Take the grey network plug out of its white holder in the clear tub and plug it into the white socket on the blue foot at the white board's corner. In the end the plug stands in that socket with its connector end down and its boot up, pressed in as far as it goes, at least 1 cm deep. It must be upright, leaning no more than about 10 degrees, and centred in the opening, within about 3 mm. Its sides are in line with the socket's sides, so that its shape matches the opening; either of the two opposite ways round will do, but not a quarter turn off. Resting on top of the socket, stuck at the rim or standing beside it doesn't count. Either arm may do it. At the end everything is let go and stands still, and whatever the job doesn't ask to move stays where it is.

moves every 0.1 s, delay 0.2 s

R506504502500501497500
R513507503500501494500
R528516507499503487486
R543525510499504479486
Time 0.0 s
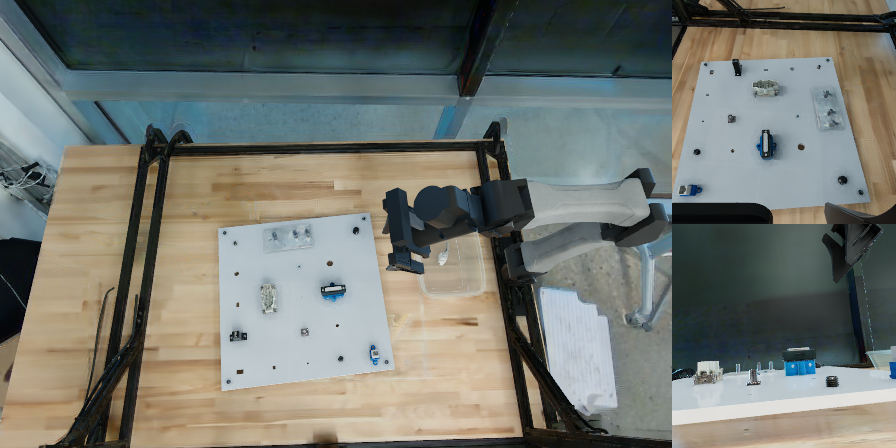C568 R528709323427569497494499600074

R562538514499505470484
R576548517499506464494
R580552515498506462487
R581556513498505461500
R573554509497504464493
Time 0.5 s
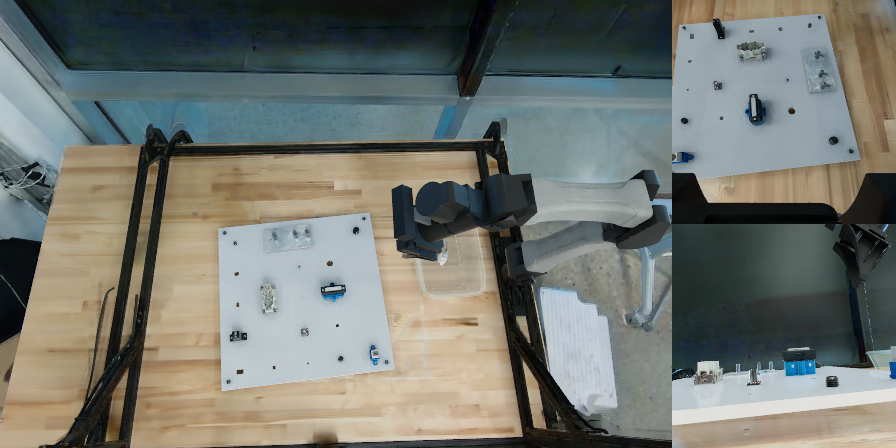C568 R543716329444583501501499600047

R564547506497503469500
R550536503498501476500
R540528501498500481500
R530519500498500486500
R524515500498500489500
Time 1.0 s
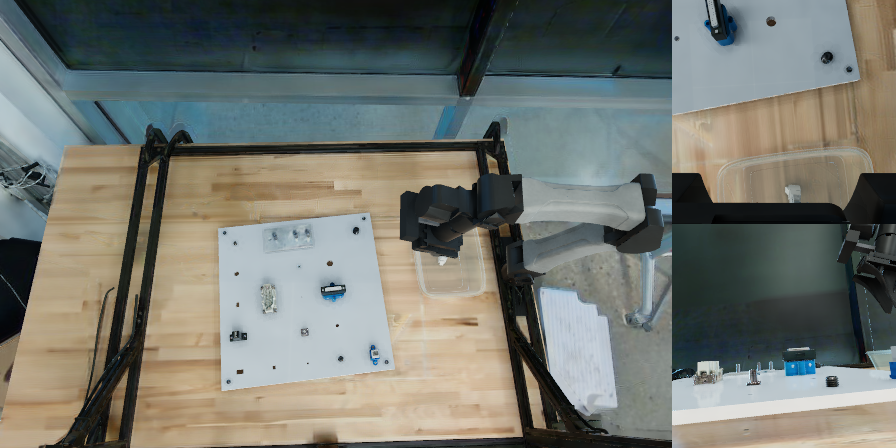C568 R558728333468595503506499600040

R521512499498500490500
R520512498498499491500
R520512497498499491500
R520512497498499490500
R517509497498500492500
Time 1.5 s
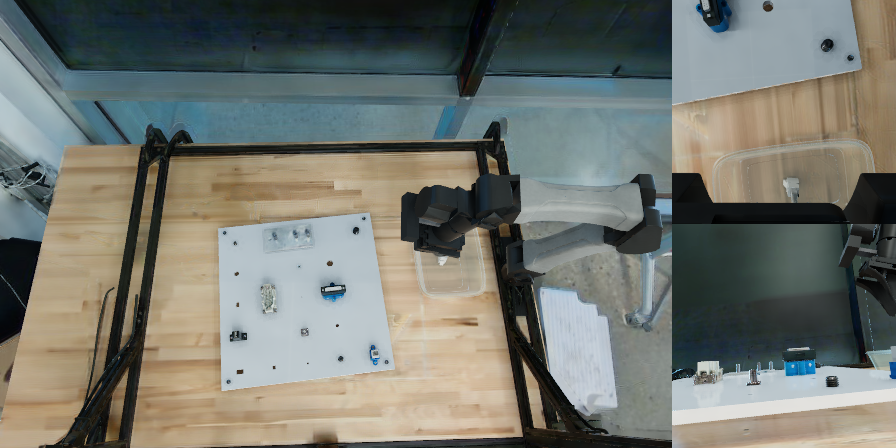C568 R560730333472596503506499600040

R511505498499500495500
R505503499
R502502499
hold
hold
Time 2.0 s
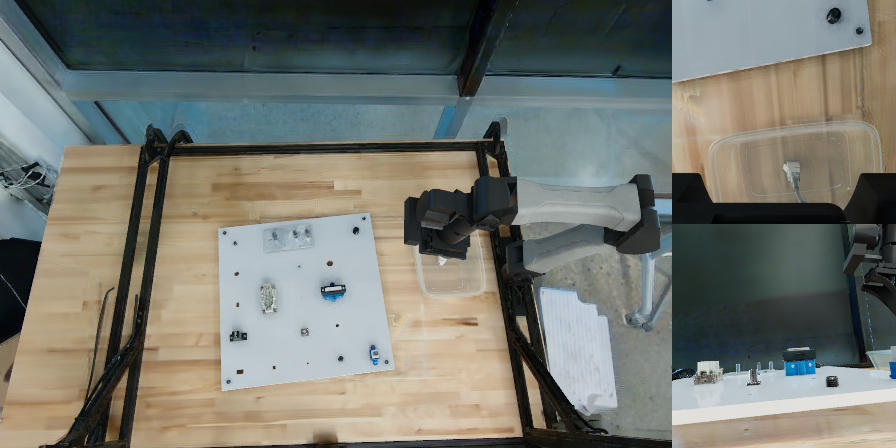C568 R565732333479598502506499600040

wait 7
R503500503500502501500
R507501505500504501500
R513512509500506500500
R516521511500508500500
R512535509500506500494
R502541507501504503494
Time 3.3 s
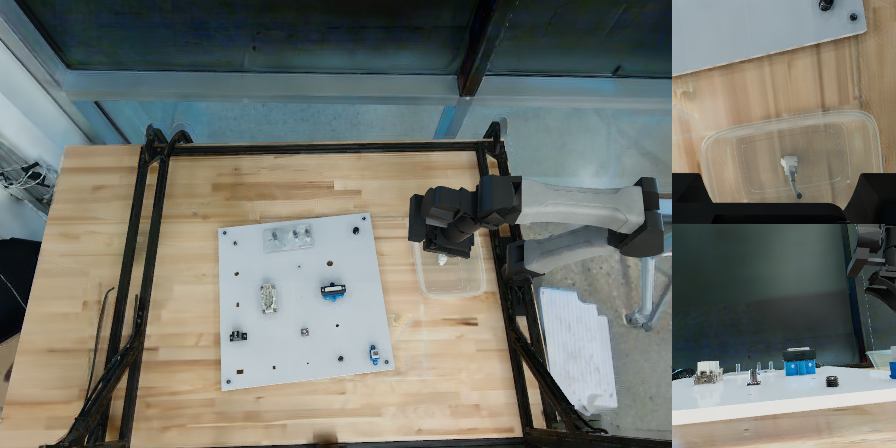C568 R570736335481598502512500599040

R491538505501501505492
R485532506502500507500
R480521506502500508495
R481515506502500508500
R484508505502500506500
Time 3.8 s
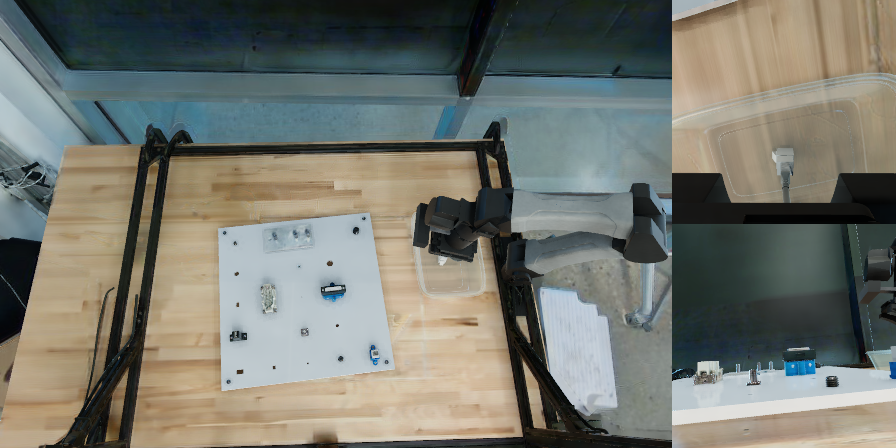C568 R575751335484599502515500599028

R487505504501500505500
R489502503501500503500
R491502503
R492502503
R493502503
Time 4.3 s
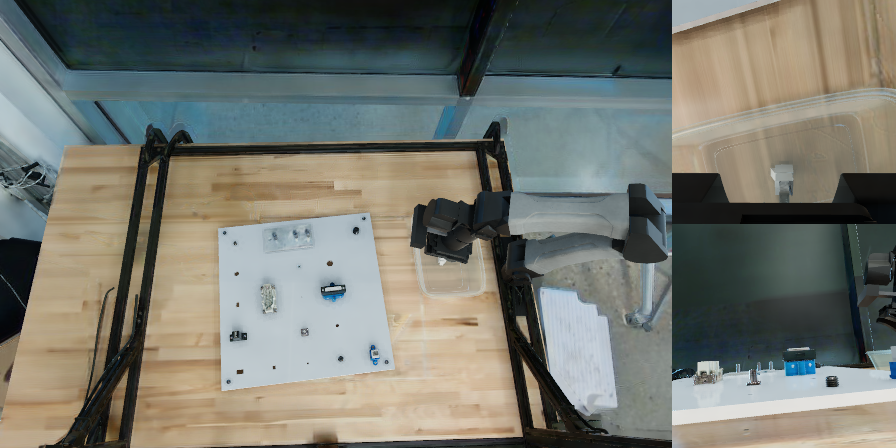C568 R573752336480598503515500599028

R494501502
R495500502
R497500501
hold
hold
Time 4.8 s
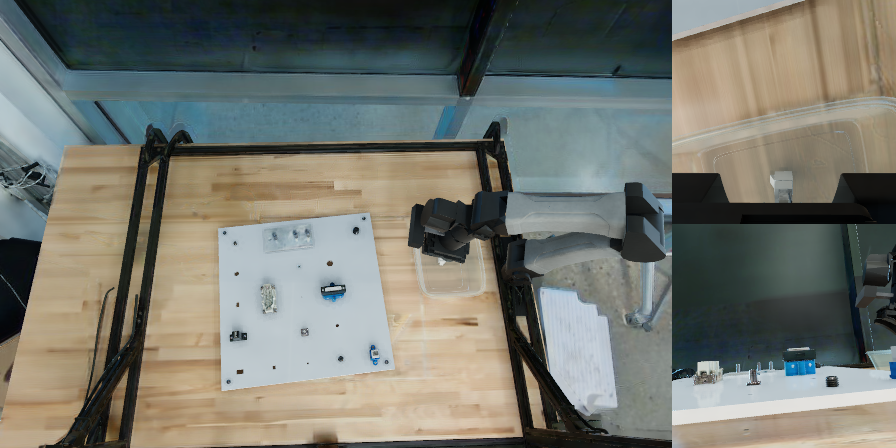C568 R571753336479598503515500599028

hold
hold
R500499501500500500495
R500499502500500500495
R500499502500500500492
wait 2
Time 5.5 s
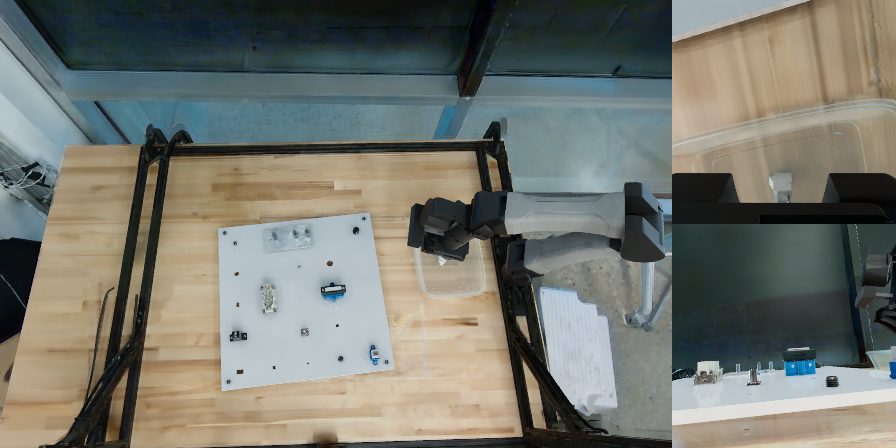C568 R571753337479598503515500599021

hold
hold
hold
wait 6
R500499500500500500483
R500499500500500500483
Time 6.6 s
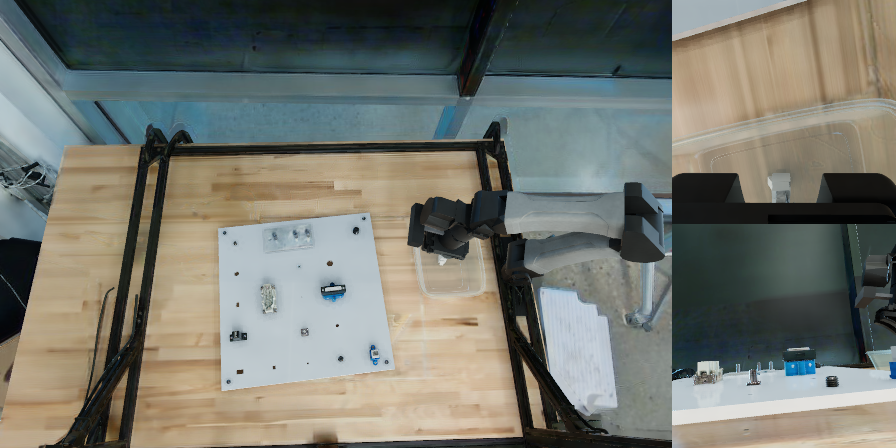C568 R571753337479598503515500599017

R500499500500500500493
R500499500500500500493
R500499500500500500493
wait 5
R501499500
R501498500
R501497500
R502497499
R503497499
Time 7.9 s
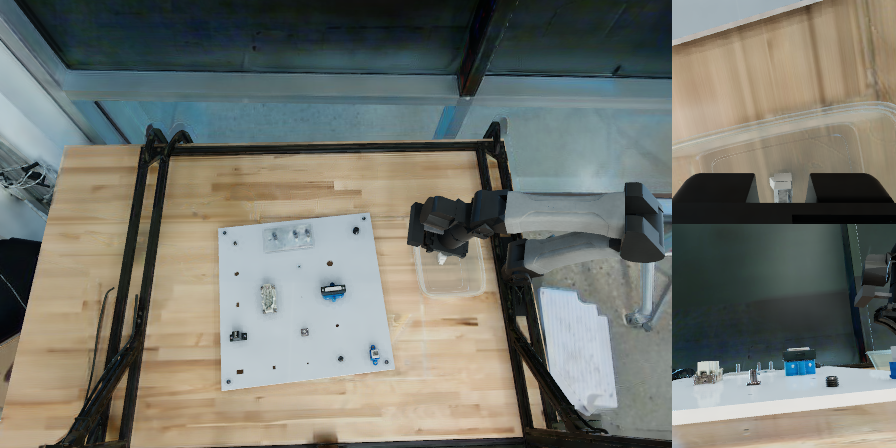C568 R570752337478598504515500599007

R503497499
R503496499
R503495499
R503495499
R504496499
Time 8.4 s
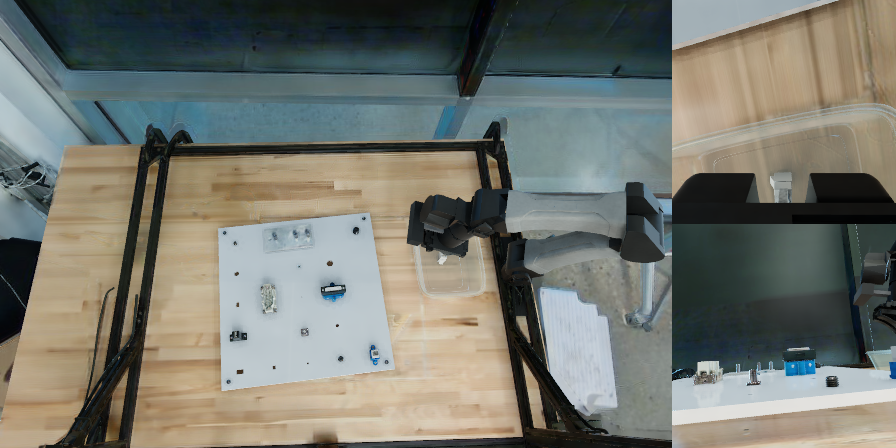C568 R570751337478598504515500599007

R504498499
R504499499
R504499499
R503499499
R503499499
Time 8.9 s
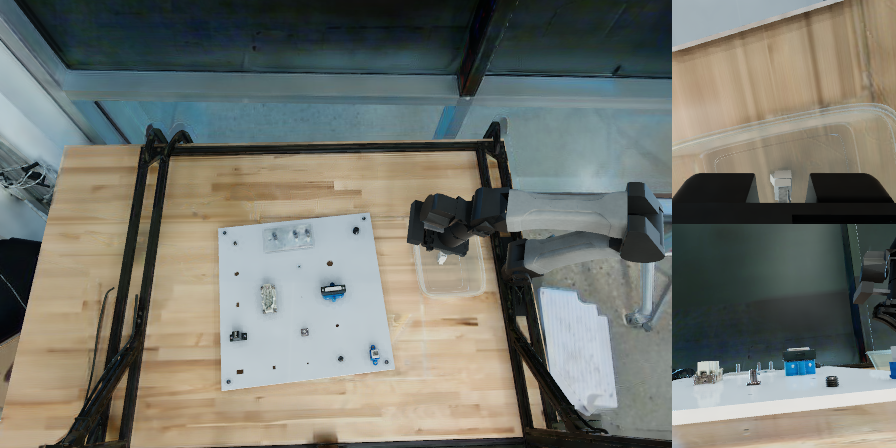C568 R570750337479598503515500599007

R501499499
hold
hold
hold
hold
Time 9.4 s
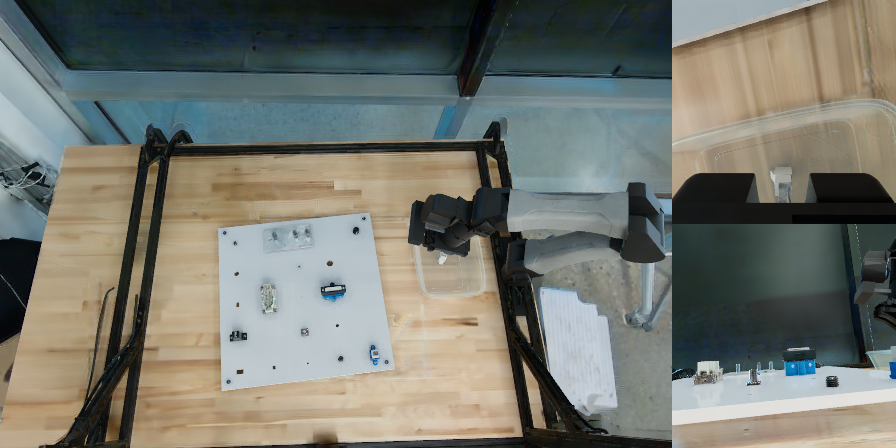C568 R571750337479598503515500599007

R500493500
R500486500
R496472495502498502493
R492462489503497503493
R481463471506494505493
R473469456509494506493
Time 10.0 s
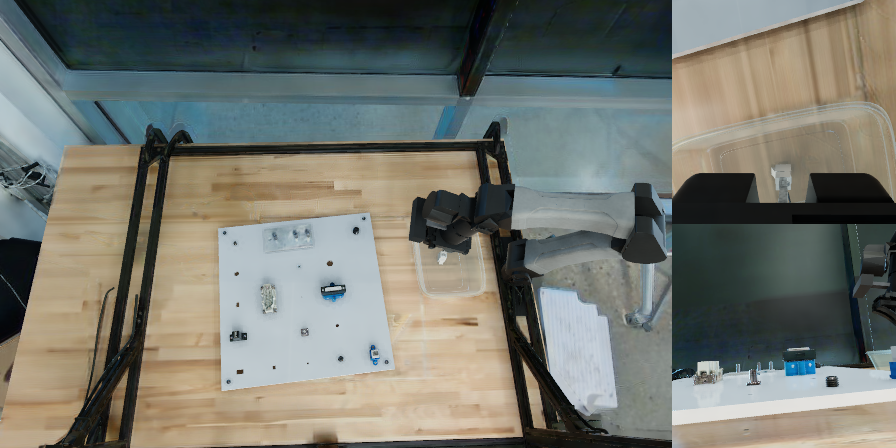C568 R569743336476597503513500599007

R466483445510495506493
R460493444511499506493
R454501446512502507493
R447503445512503510493
R440503443511503514493
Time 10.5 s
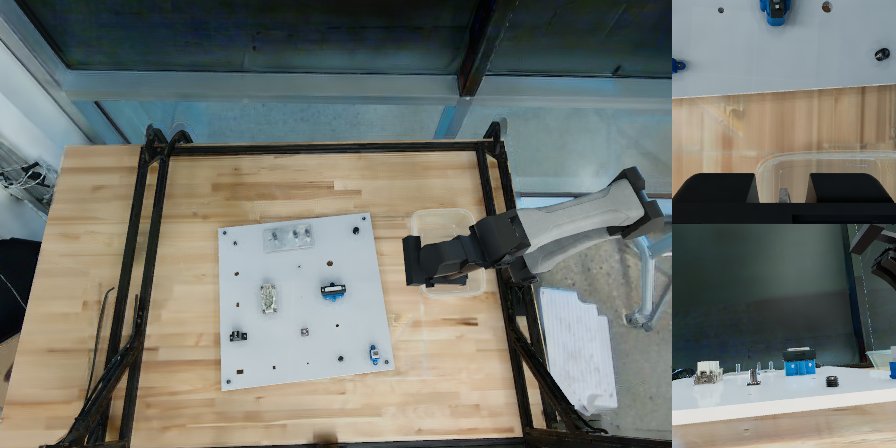C568 R558734315469595506494492599007

R437504442509502516493
R442506446508501516493
R447508451506501515493
R456509460505502512493
R462510466504502510493
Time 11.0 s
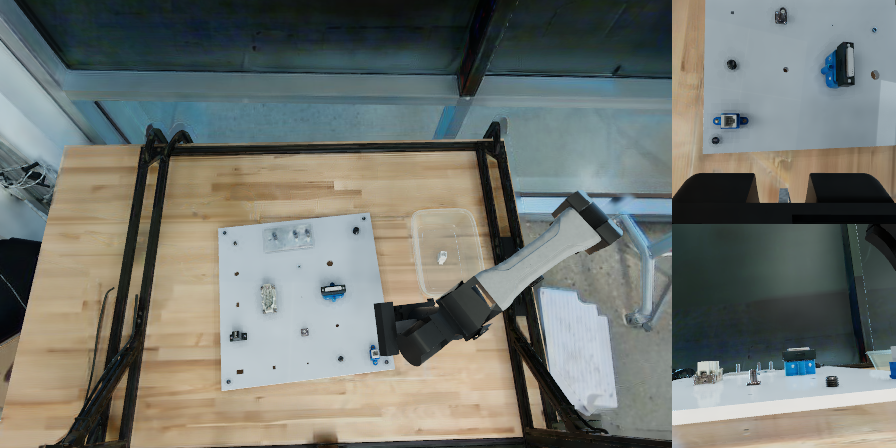C568 R541735292460590515488478597007

R470511475503502508493
R477512480502502507493
R484510487501502506493
R488508491501502505493
R489506493500502505493
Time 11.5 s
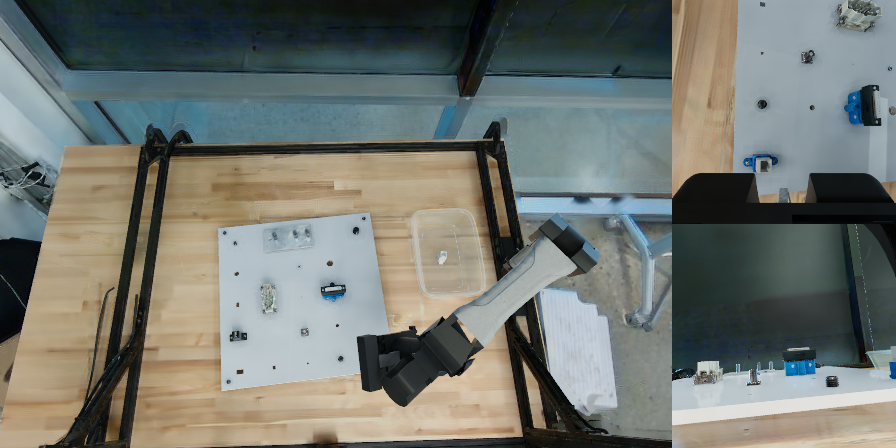C568 R531738281454587518488474596007

R490505493500502505493
R490506492500502505493
R490506493500502504493
R492506493500502503493
R494504496
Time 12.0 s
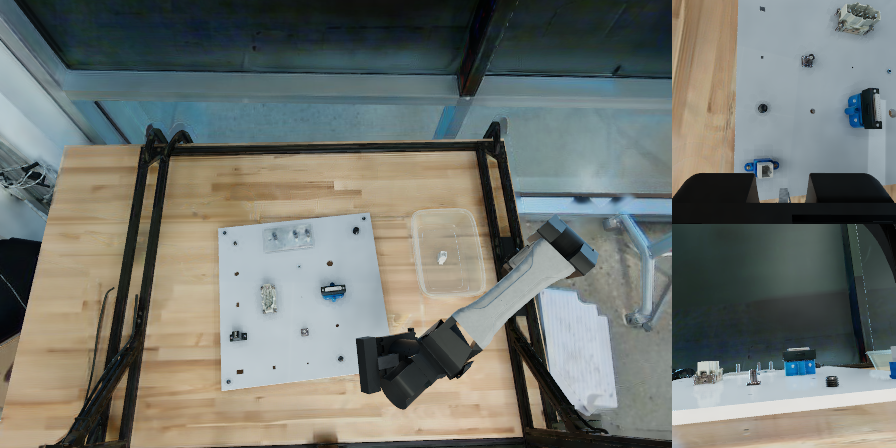C568 R530738280452586519490473596007

R497500498
R499498499
hold
hold
hold
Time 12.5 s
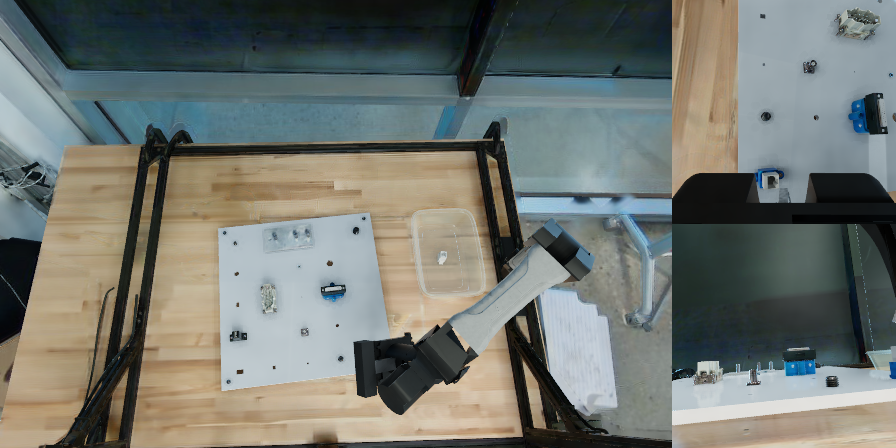C568 R529740279451585520492473596007

hold
R499500500
R497500499
R495503498
R494507498
R497512499
R498514500
R499511501
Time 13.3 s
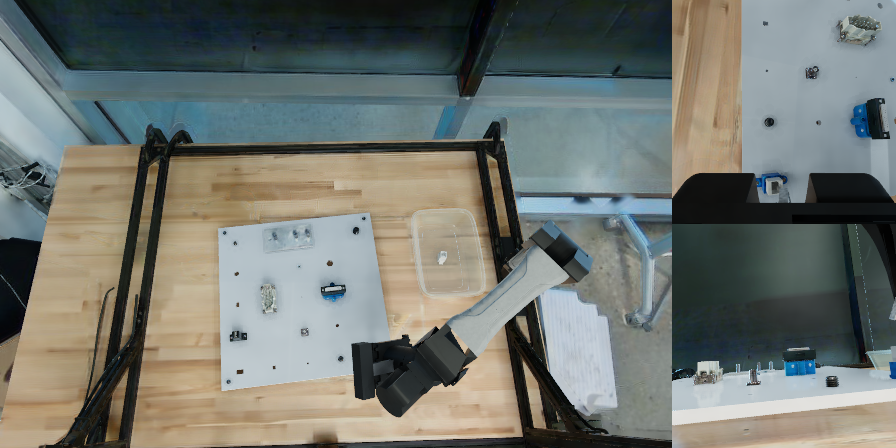C568 R527740278450585519492473596007

R500511502
R502511503
R503511504
R504511505502500497493
R505511506502500497493
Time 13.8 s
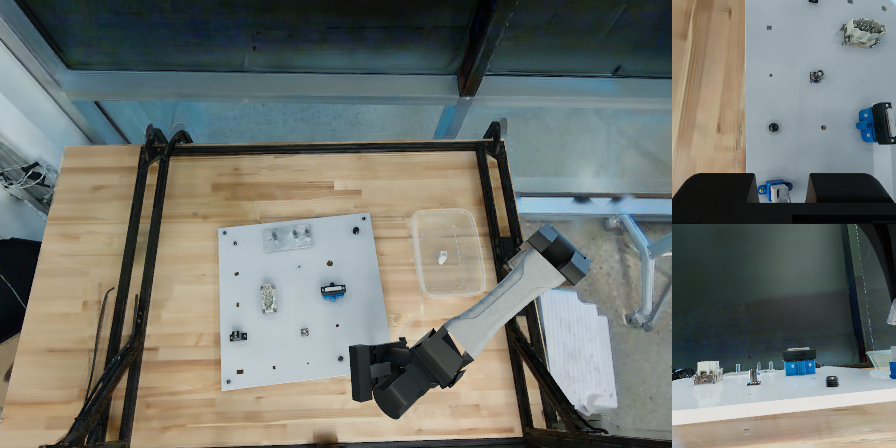C568 R526740277449584518492475596007

R505511506502500497493
R505511506502500497493
R505511506502500497493
R504508505502500497493
R502505502
R501502501
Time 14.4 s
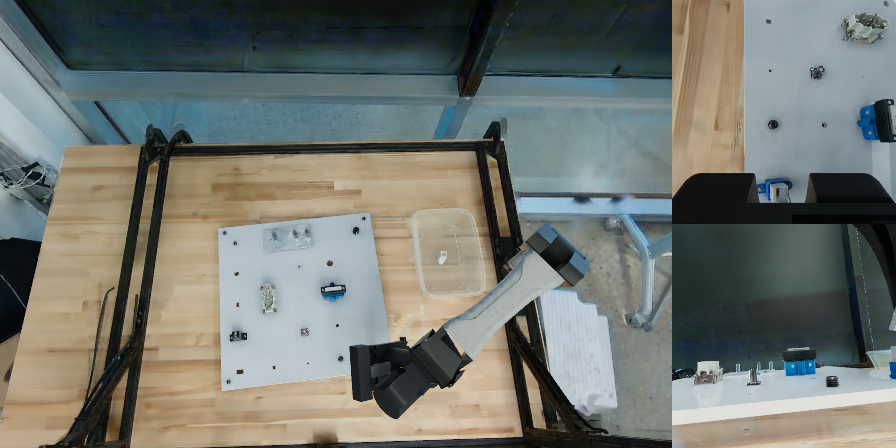C568 R527743278450585519492473596007

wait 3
R501501500
R501502500
R501504500
R501505500
R500505499
R499504498
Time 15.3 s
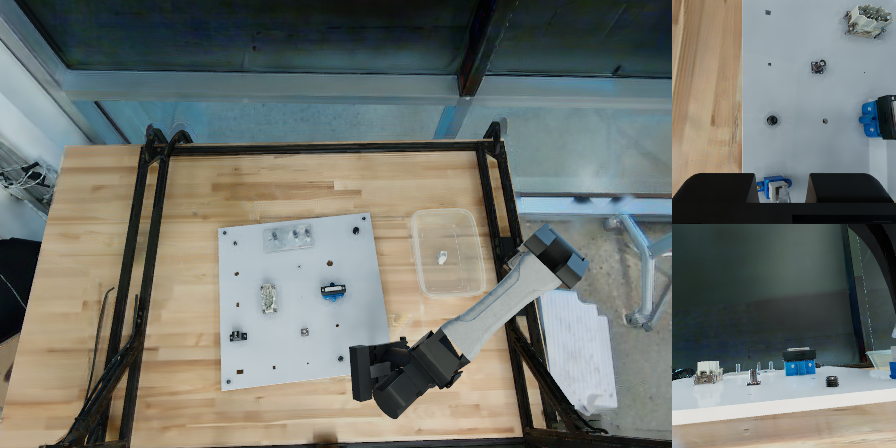C568 R527744278451585520492472596007

R498503498
R498503498
R498504498
R498504498
R499503498
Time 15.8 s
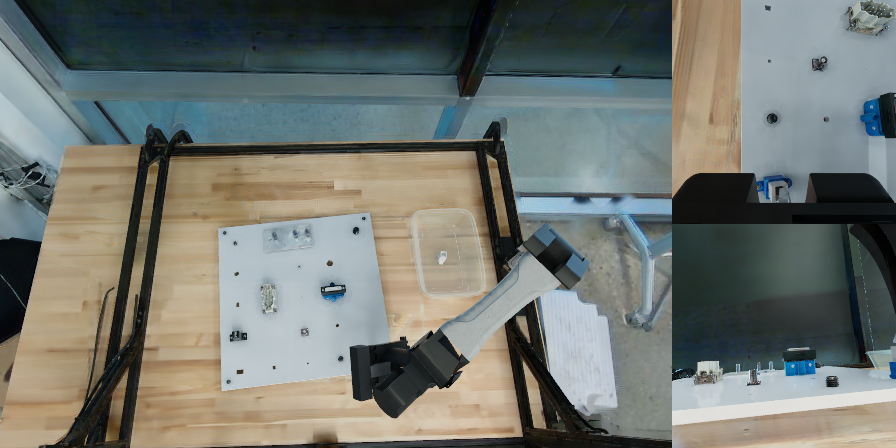C568 R527745278451585520492472596007

R499503499
R500503499
R500503499
R500503499
R500503499
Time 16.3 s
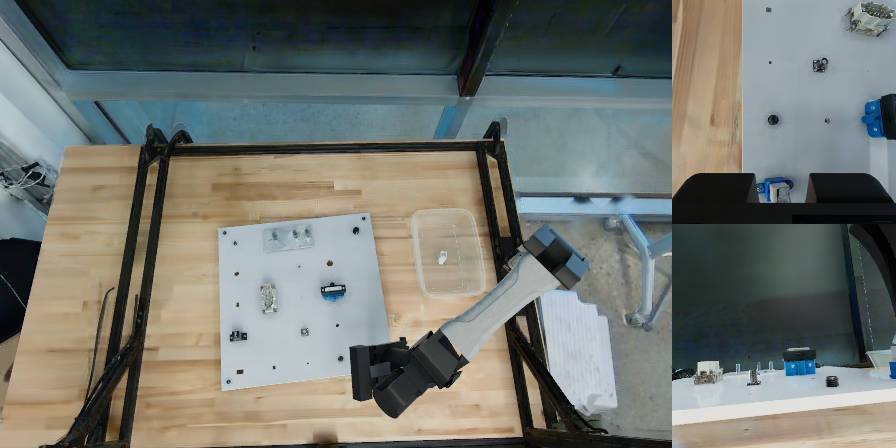C568 R527745278451585520492473596007

R501503500
R501503500
R501503500
R501502500
R501502500
R501502500
R501502500
R502502499500499500493
R503501498
R505502498500498500493
R506502498
R507501499
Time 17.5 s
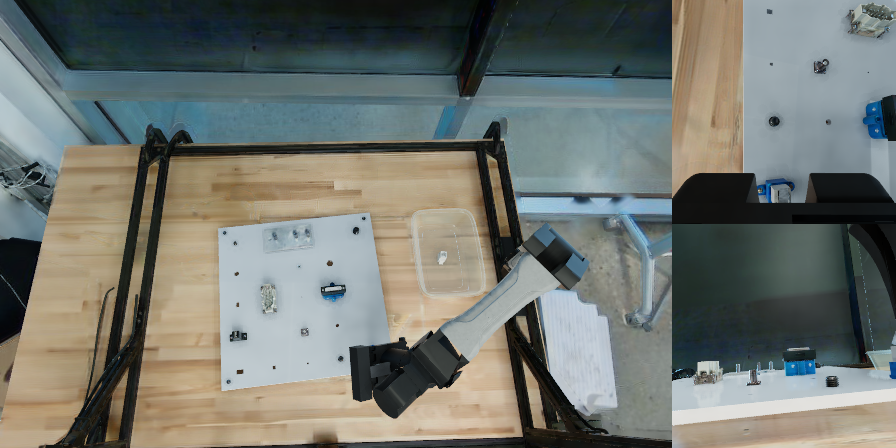C568 R527745278450584520492473596007

R508501499500498498493
R508501499
R508501499
R508502499
R508502499500499497493
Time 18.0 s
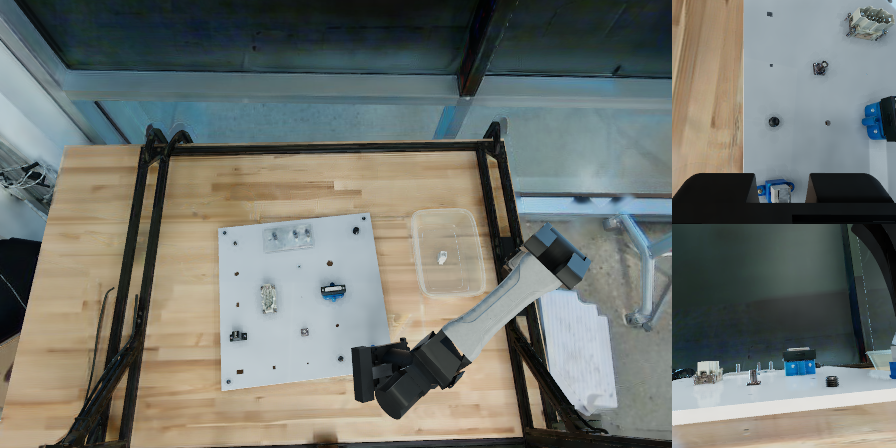C568 R527746278448583520491472596007

R507503500500499497493
R507504500500499497493
R507505499501499497493
R507506499501499496493
R507506500501499496493
R507506500501499497493
R507506500501499497493
R507506499501499496493
R507506500500499496493
R507506500500499496493
R507506500500499496493
R507506499500499496493
R507505499500499496493
R507505500500499496493
R507506500500499496493
R507506499500499496493
R507505499500499496493
R507504499500499497493
R506503499500499497493
R506501499
R506500498499499498493
R506499498
R506499498
R506499498
R507498498
R506498498
R506498498
R506498498
R507499498
R507498498
R506499498
R506499498
R506498498
R506499498
R507498498
R506498498
R506498498
R506499498
R506498498
R506497498
R506497498
R505496498499499499493
R503496499
R503496499
R503496499
R503496498
R503496499
R503496499
R503496499
R503496499
R503496499
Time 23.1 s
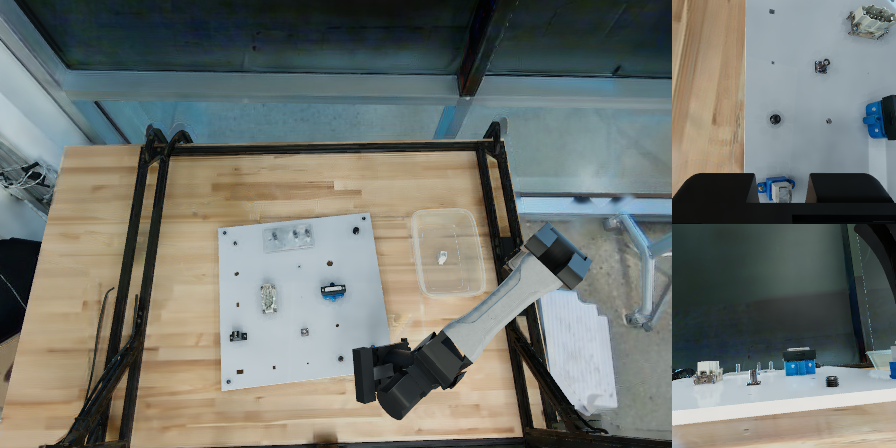C568 R528746278449584520491472596007

R502497499
R502498499
hold
hold
R493498504501502503493
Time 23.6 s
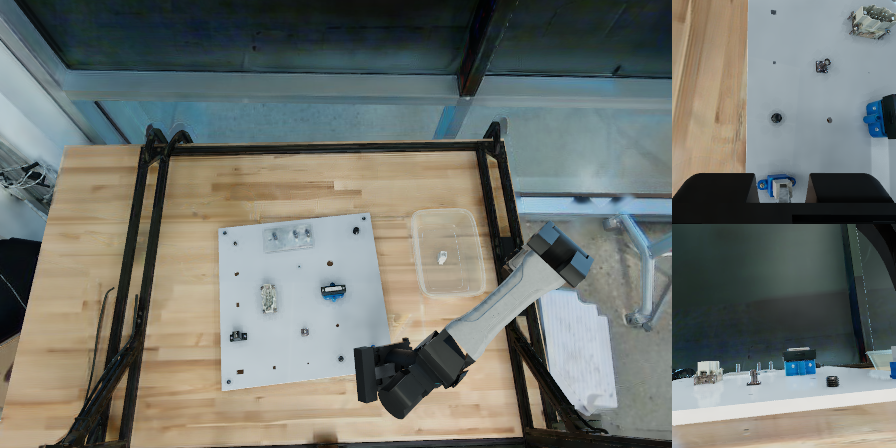C568 R530745276451586516487475596007

R487496507501503505493
R487496506501503505493
R488496505501503505493
R489496505501503505493
R490497502500502504493
R492497499500501504493
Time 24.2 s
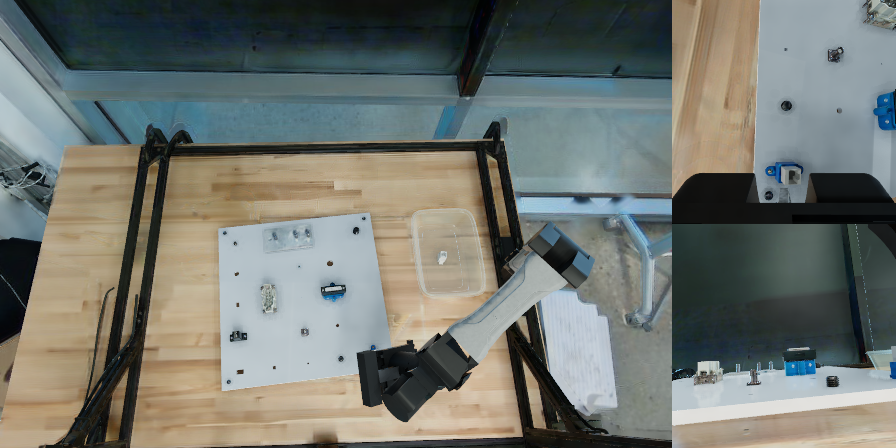C568 R531745277452586518487473596007

R494498497499500503493
R496499497
R498499497
R499500498
hold
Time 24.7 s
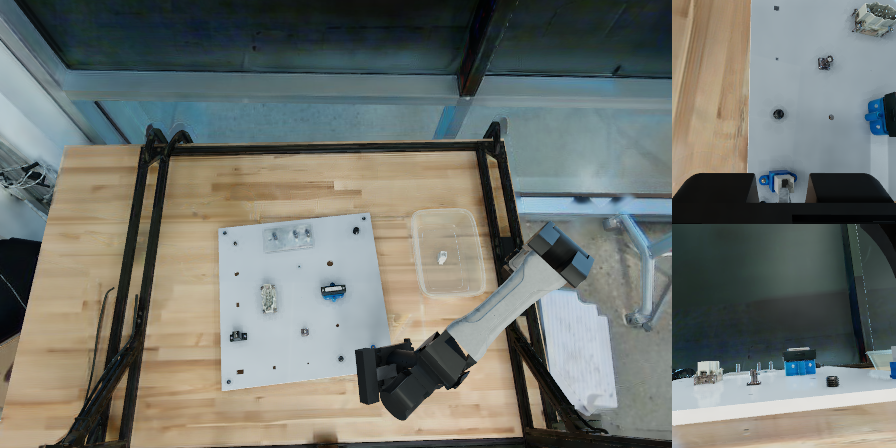C568 R529745277449584518489473596007

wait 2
R501500500
R501499500
R500498501
R499498501499501500493
R499498502
R498498503
R497498504
R497498503499501500493
R498499502
